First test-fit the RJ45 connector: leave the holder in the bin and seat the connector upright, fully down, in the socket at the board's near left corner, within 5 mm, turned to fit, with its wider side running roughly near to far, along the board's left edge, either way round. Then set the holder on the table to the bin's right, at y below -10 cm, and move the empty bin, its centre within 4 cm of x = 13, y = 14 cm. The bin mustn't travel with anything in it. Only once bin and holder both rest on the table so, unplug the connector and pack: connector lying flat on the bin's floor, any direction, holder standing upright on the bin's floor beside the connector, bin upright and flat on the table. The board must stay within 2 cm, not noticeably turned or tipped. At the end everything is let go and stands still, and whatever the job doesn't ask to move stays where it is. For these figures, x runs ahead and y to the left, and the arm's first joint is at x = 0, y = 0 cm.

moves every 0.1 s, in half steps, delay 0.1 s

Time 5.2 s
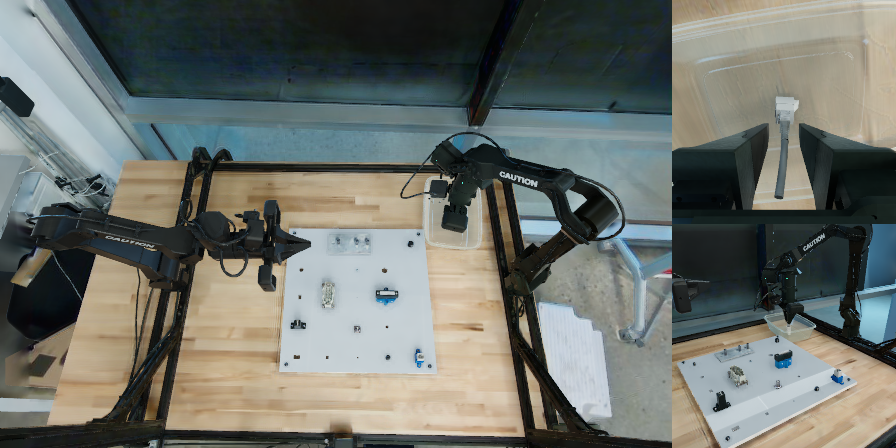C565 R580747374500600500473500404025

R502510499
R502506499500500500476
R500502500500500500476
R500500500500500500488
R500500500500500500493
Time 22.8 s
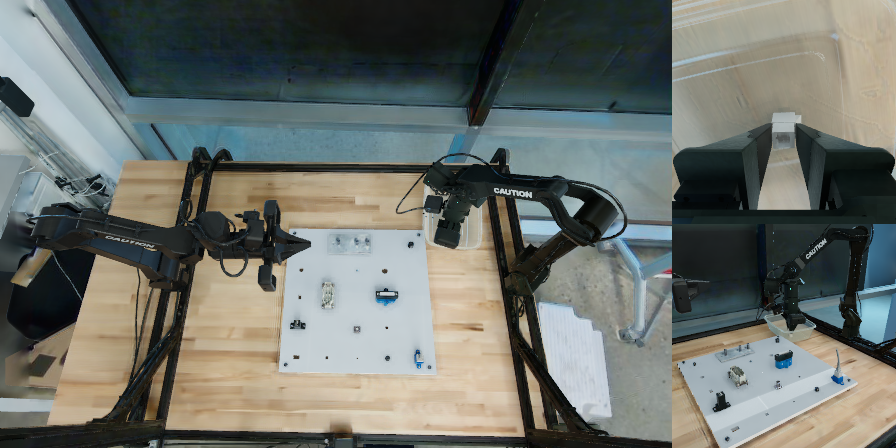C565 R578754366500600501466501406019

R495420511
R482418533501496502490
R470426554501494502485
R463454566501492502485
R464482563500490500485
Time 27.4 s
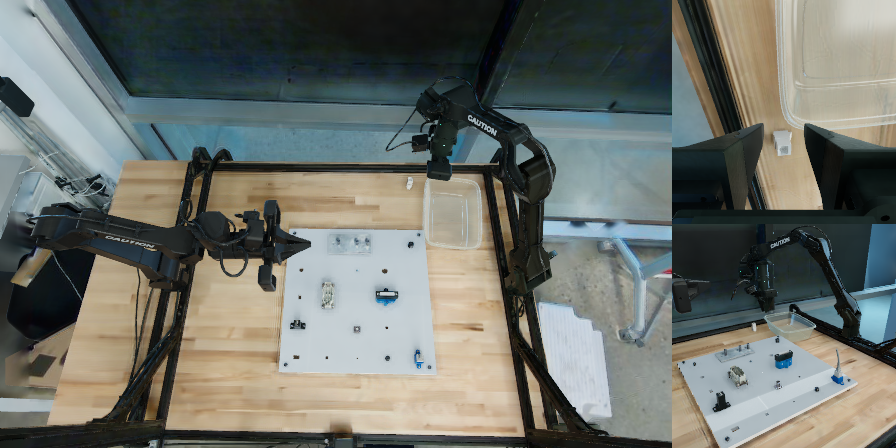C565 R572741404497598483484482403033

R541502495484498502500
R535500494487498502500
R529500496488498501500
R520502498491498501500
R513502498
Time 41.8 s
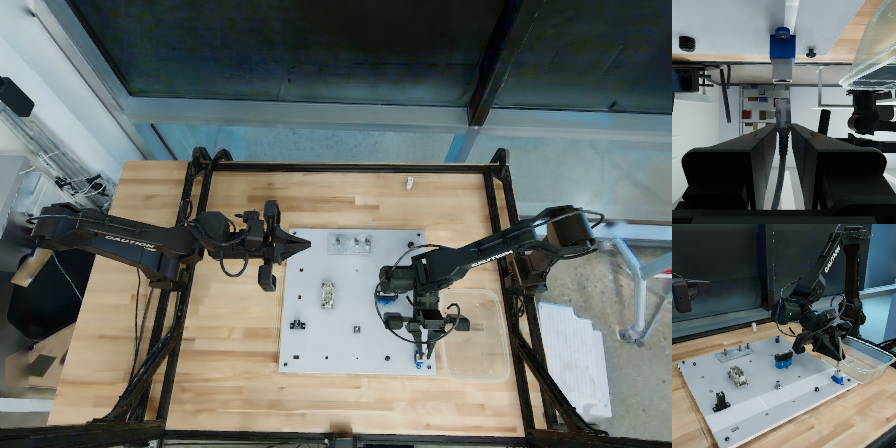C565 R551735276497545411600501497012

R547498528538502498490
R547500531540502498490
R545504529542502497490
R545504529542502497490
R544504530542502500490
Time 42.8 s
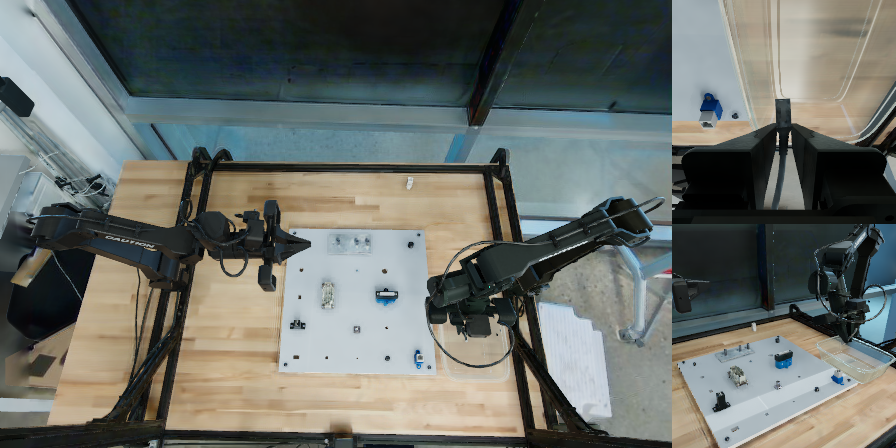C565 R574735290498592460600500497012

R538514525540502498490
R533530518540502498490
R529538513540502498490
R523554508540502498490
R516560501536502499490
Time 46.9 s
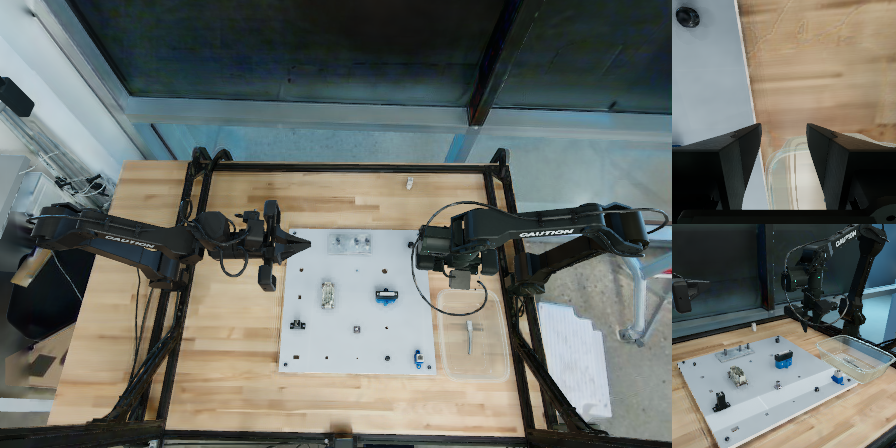C565 R570739331499600500600501490037

R489502547502502499500
R489504560
R487504574
R491502549500502500500
R491502549
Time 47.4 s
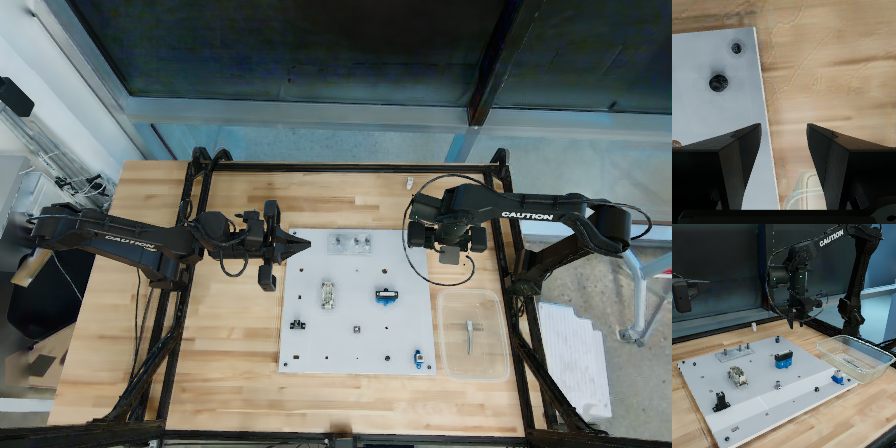C565 R567739345499600500599501490037

R490504561
R489504574500502500500
R492502547
R492502547500504500500
R490504561
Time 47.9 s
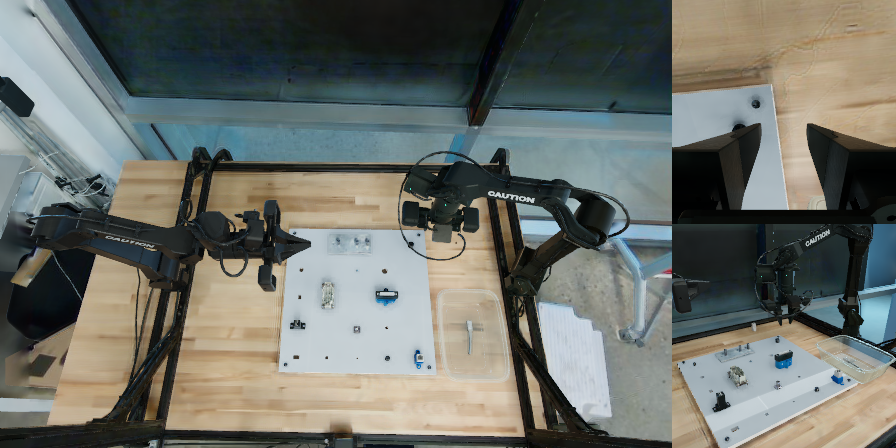C565 R564740359499600500599501487037

R488504575
R491504549
R491504549502502499500
R489504560
R488504573500504500500
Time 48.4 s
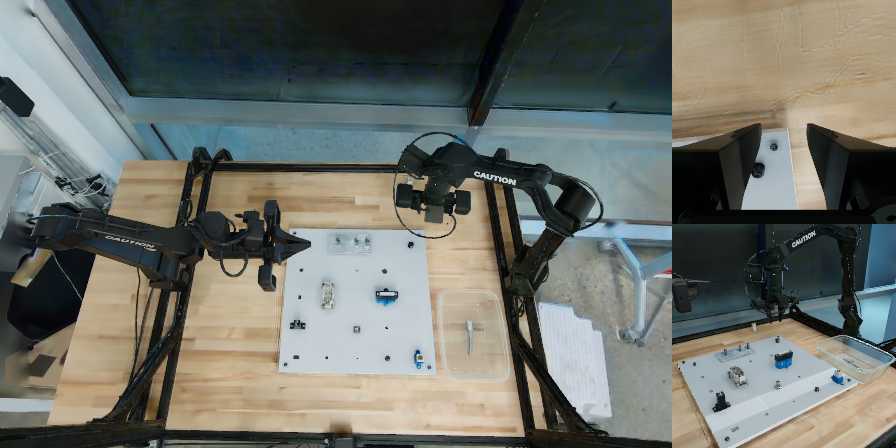C565 R562742373499600500599501485037

R492502547
R492502547
R490504559502502499500
R490506571
R492504550
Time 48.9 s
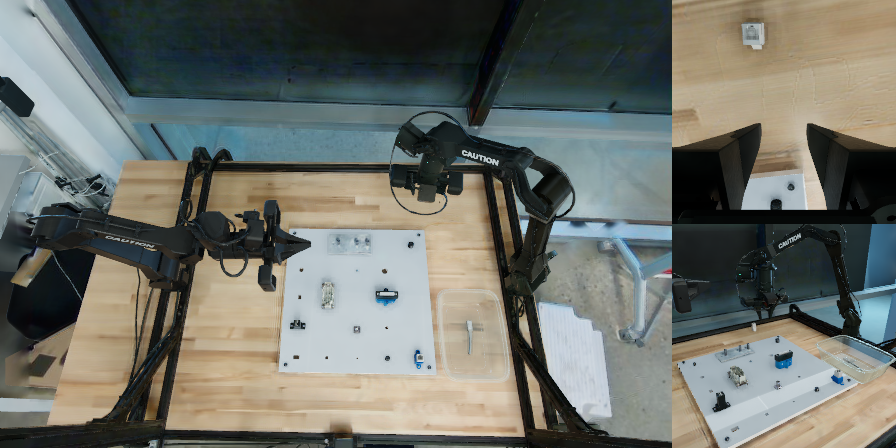C565 R559743389499600500599501483037

R494508539
R494512536
R492512537
R494510529500502500500
R495508523
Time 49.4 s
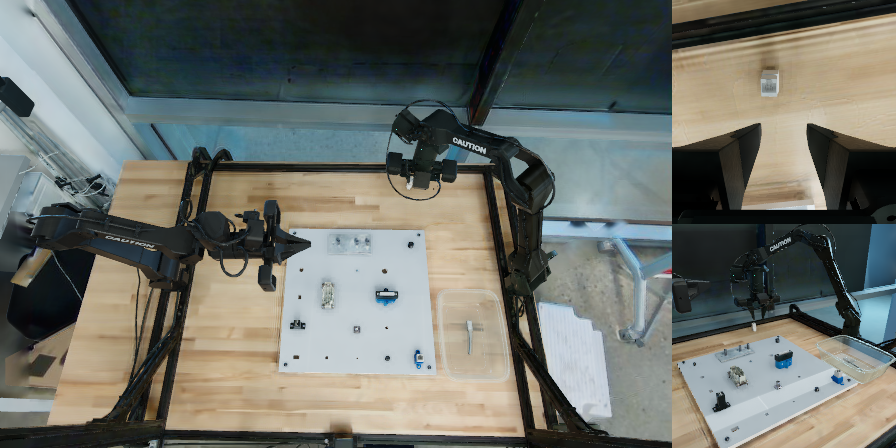C565 R558745399499600500599501483037

R497506517
R498506511
R498506511
R498506511
R498506511
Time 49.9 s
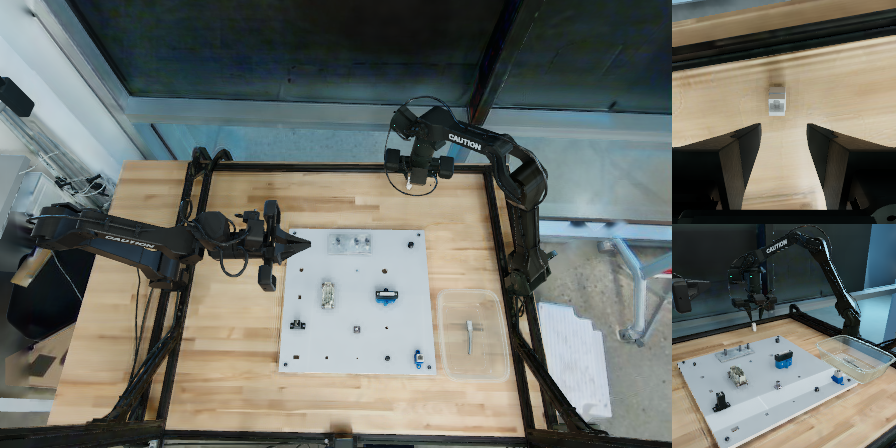C565 R557747403499600500598501482037

R499506508
R497506510
R497504507
hold
hold
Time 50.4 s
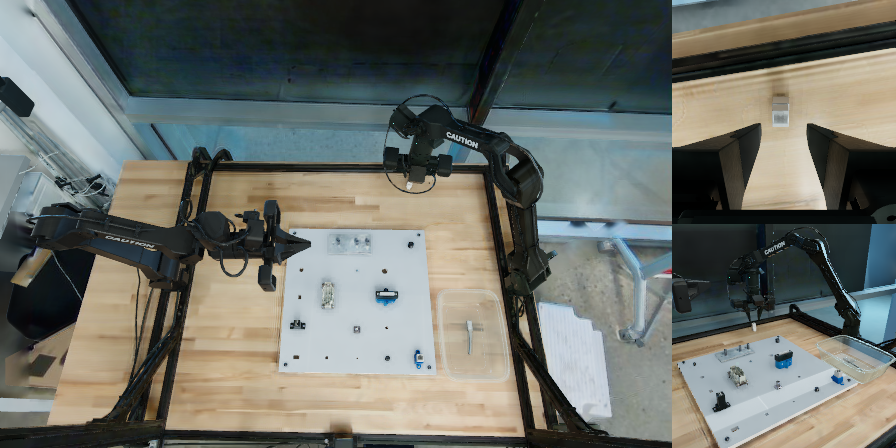C565 R556748405499600500598501482037

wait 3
R500512503
R498522504
R498524504
R498516504
R500514503500500500493
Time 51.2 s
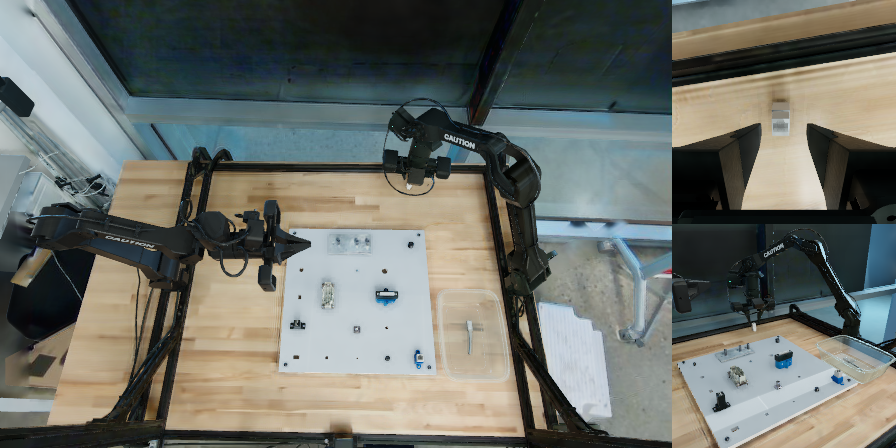C565 R556752405500600500598500482037

R500514500500500500493
R500512500
R498512501
R500512503
R498510501
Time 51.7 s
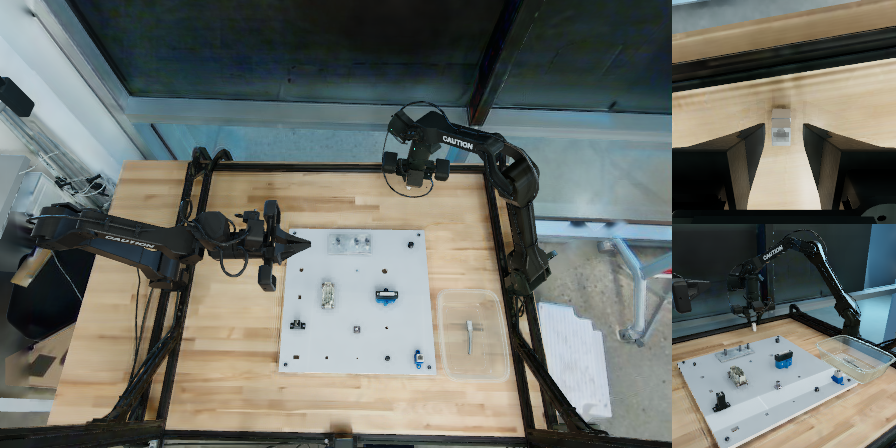C565 R556755405499600500598501482031

R500506500500500500470
R500502500500500500470
R500502500500500500482
R500502500500500500486
R502502499499500498486
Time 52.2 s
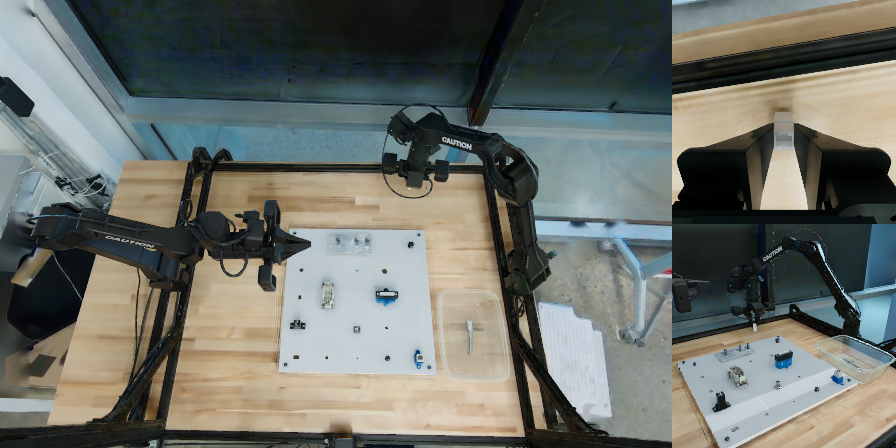C565 R556756405499600500598501482016

R501500502500500500486
R502484496
R502468486
R505446469
R509430451
R513446439500498500490
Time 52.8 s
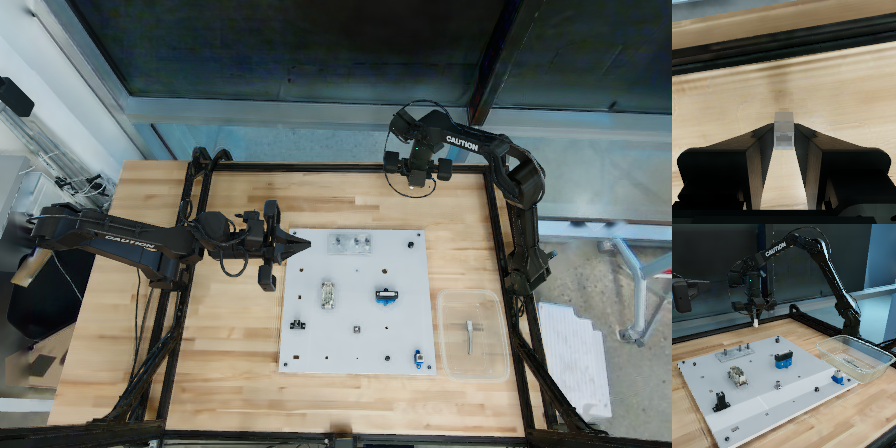C565 R557749401499600500599501483016

R514466433
R514478431498496501490
R514482431
R515490428500496500490
R515494428500496500490
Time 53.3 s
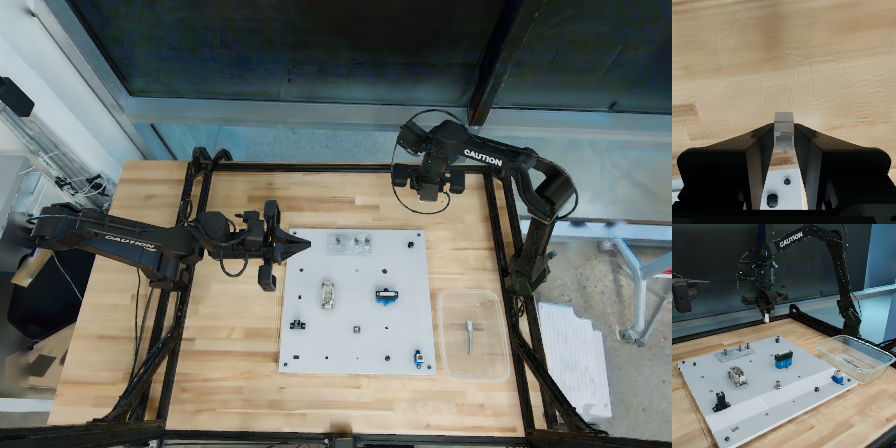C565 R561741384499600499599501485016

R510496456
R510494456500498500490
R512492442500496500490
R513492426
R509496454
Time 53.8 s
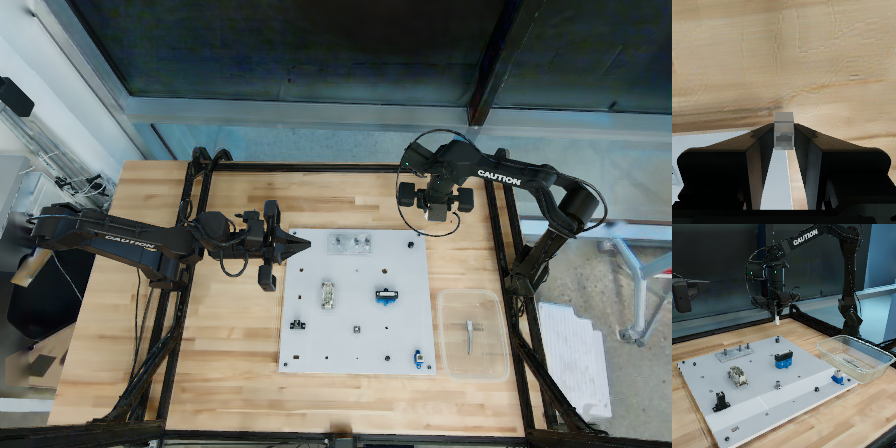C565 R563739370499600500599501489016

R509496454500498500490
R512494442500496500490
R513494426
R507494455
R509496454498498501490
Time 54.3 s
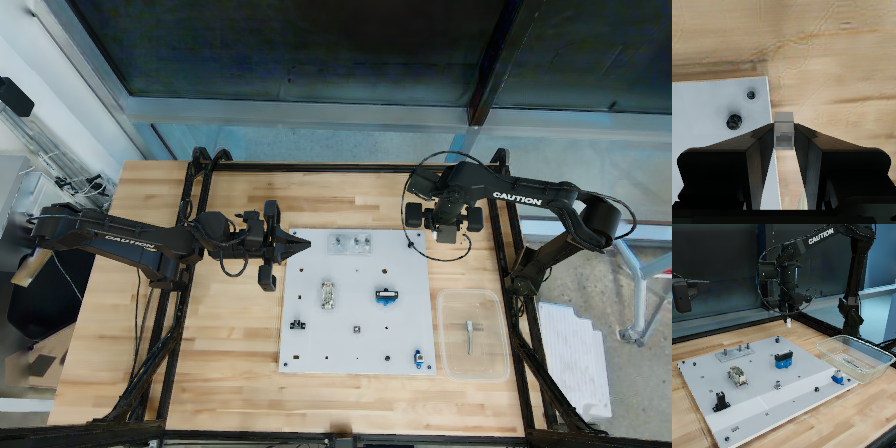C565 R566738355500600500600500491016

R512494442
R515496425500494500490
R511496453
R509498454
R510496441
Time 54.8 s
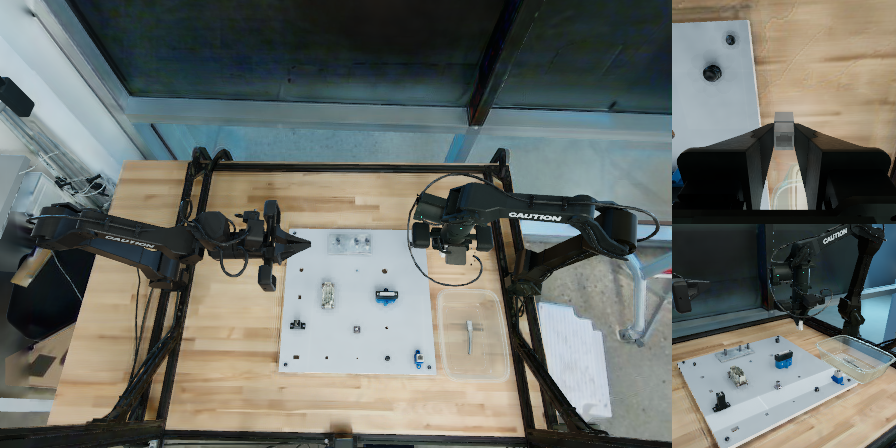C565 R569737342500600500600500494016

R512496425498498501490
R509496454
R507498455
R510498441
R511498426497498500490
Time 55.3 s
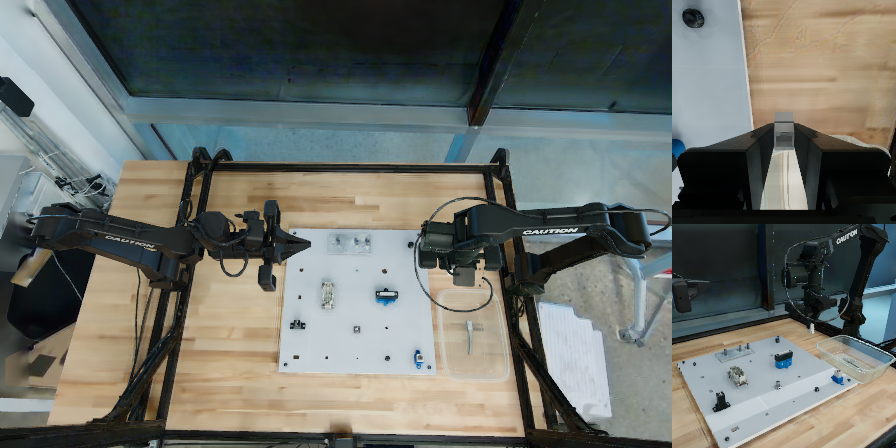C565 R571736328499600500600501496016

R507498455
R506500454
R508500440
R511500426
R506498454
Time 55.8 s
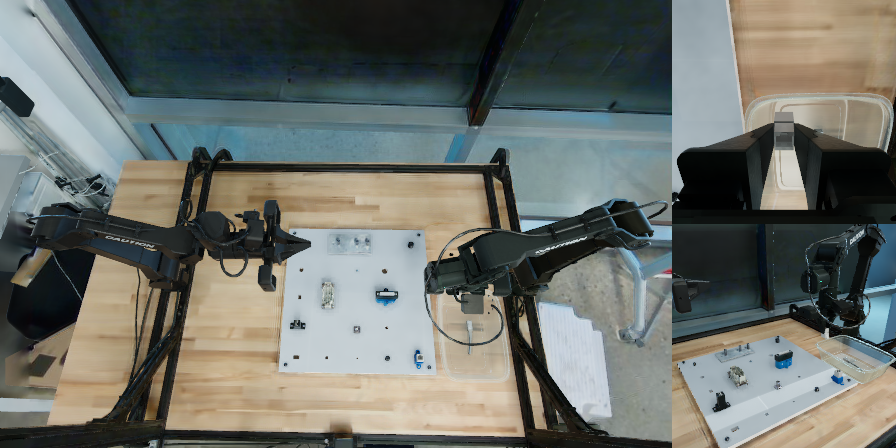C565 R574736314500600500600500496016

R506504454
R507508441498502501490
R507510428
R503532446
R503550466
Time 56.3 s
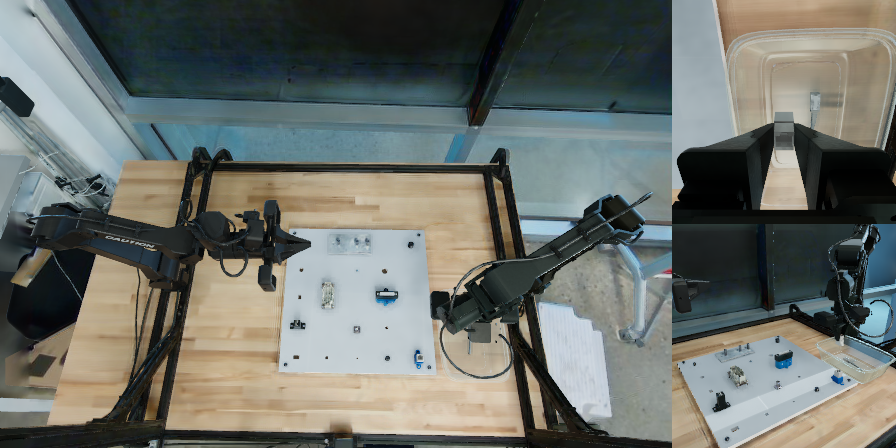C565 R576738300499600501600501495016

R500552480
R498542487
R498534494
R499528498
R499524498
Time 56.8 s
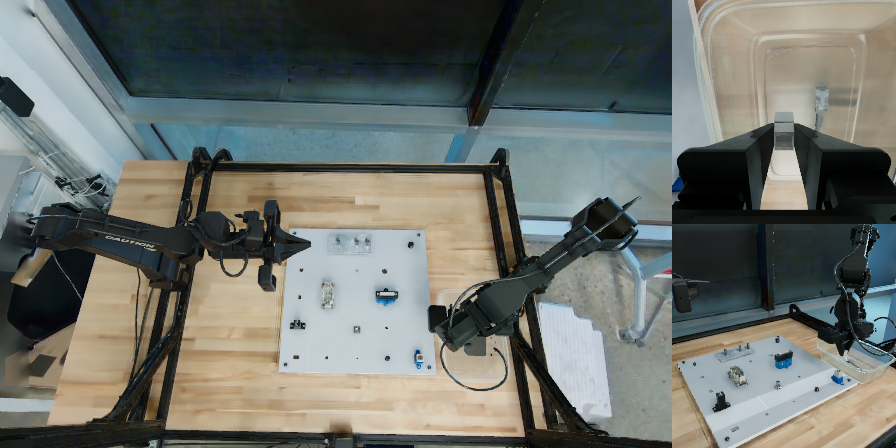C565 R576749296499600501600501495016

R499518498
R499512498
R500510497
R499512498
R500512500
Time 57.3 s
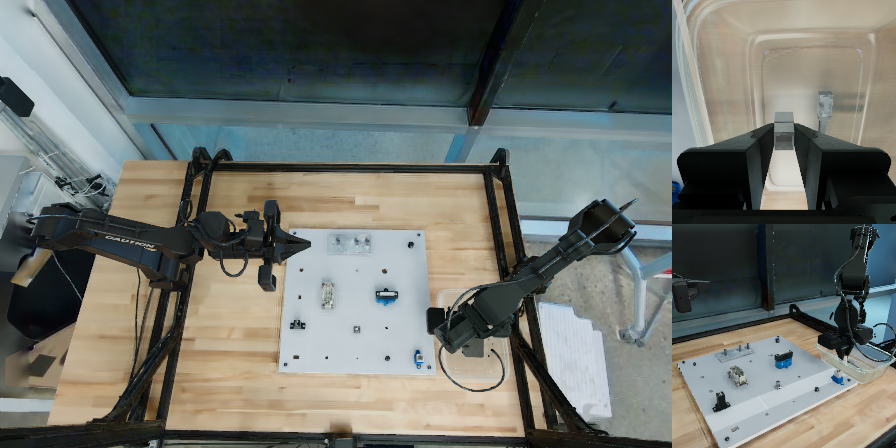C565 R576753295499600501600501495016

R500512500
R500508500
R500504500498500501515
R500502500499500498515
R498500501500500500513
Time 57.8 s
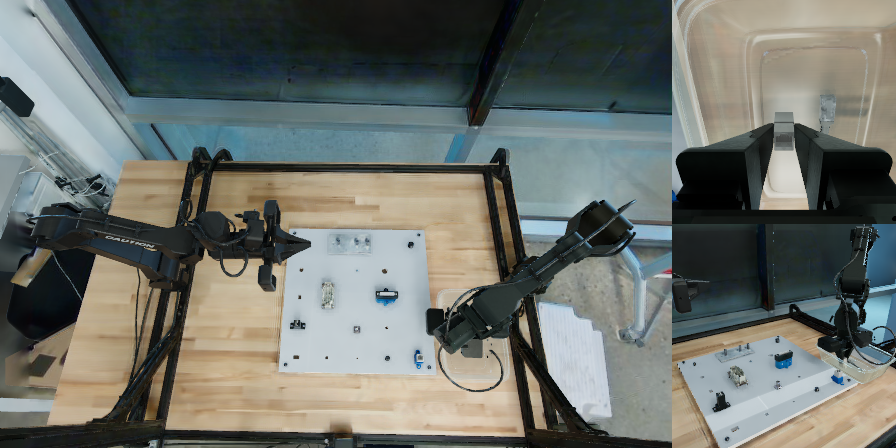C565 R576755296499600500600501495022

hold
hold
hold
hold
R500486500
R500472500
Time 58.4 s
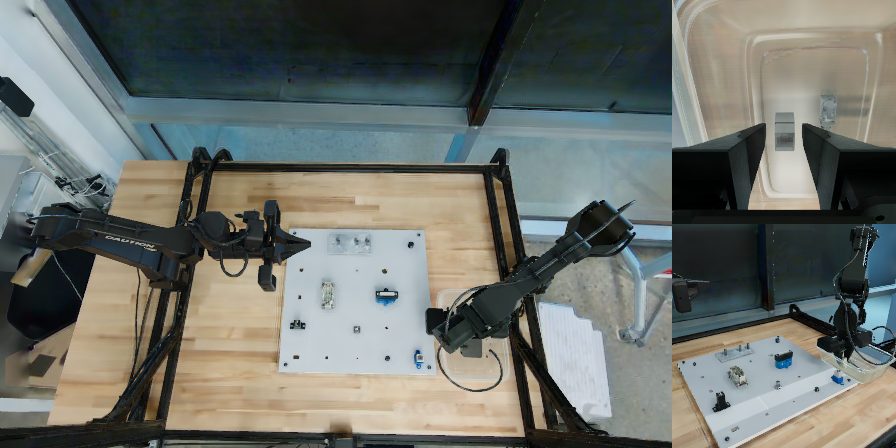C565 R576755295499600500600501495030

R501448502
R502432503
R495422514498500501512
R489422523501500502512
R482430530501500502523
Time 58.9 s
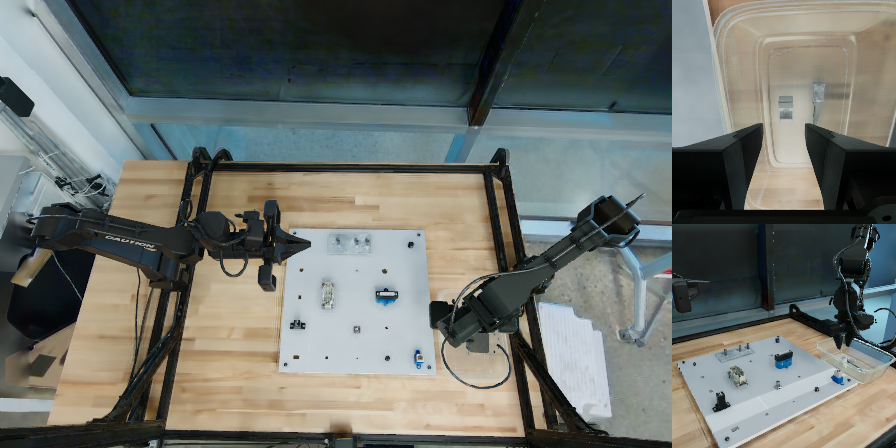C565 R575740297499600500600501494038

R481438536500500500516
R485454531500500500516
R490468520500498500508
R496484508500500500505
R497494502
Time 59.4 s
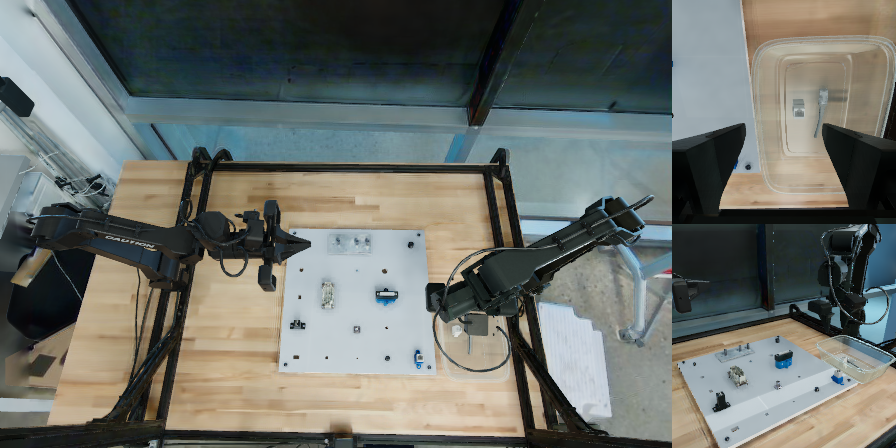C565 R571728303499600500600501495063

hold
hold
hold
hold
hold
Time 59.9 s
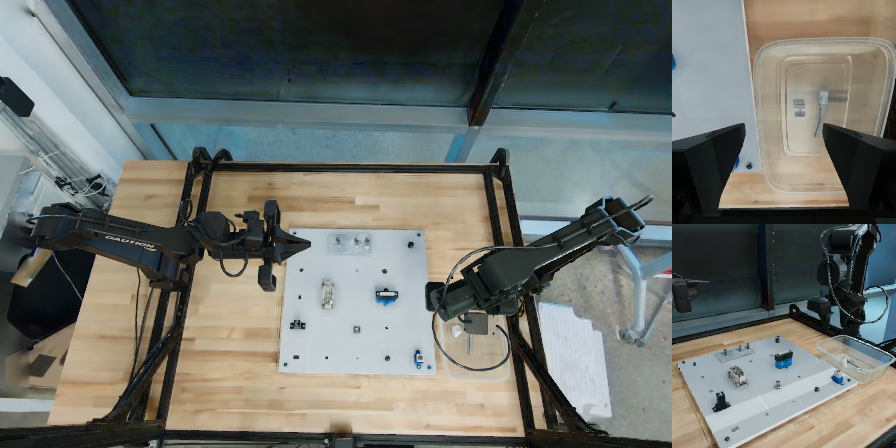C565 R571728303499600500600501495064

hold
hold
hold
hold
hold
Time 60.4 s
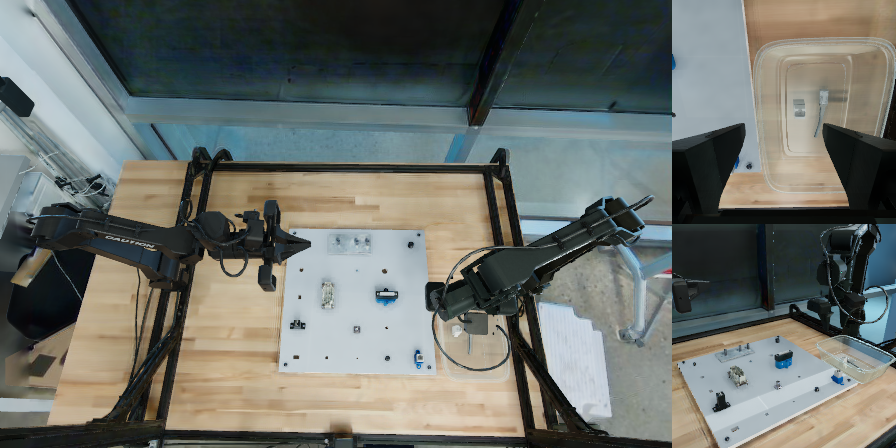C565 R571728303499600500600501495064

hold
hold
hold
hold
hold
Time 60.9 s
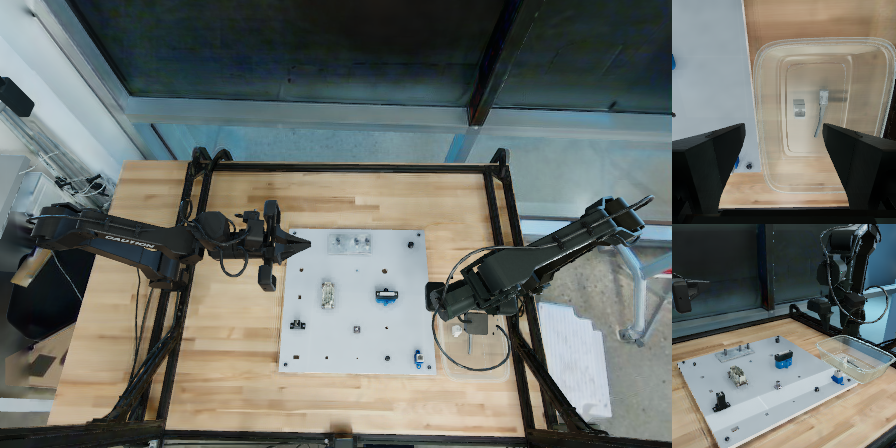C565 R571728303499600500600501495064

done
